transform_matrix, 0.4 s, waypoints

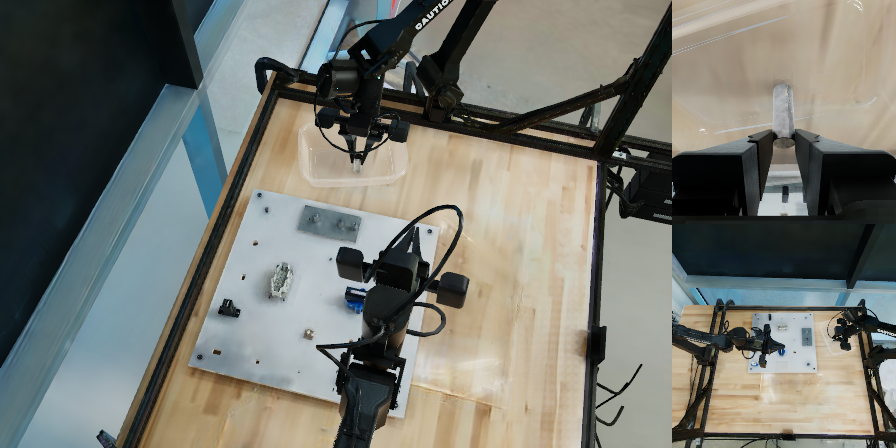R 197 -134 50, 50 1 -86, -2 100 0, 16. Camera 986 29 1113, -50 -13 -85, -26 97 0
matrix: -0.864 -0.015 0.503 0.197 -0.012 1.000 0.011 -0.134 -0.503 0.003 -0.864 0.050; gripper: 0.016

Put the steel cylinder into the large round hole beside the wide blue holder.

matrix: -0.848 0.010 0.530 0.203 0.015 1.000 0.005 -0.131 -0.530 0.012 -0.848 0.117; gripper: 0.000
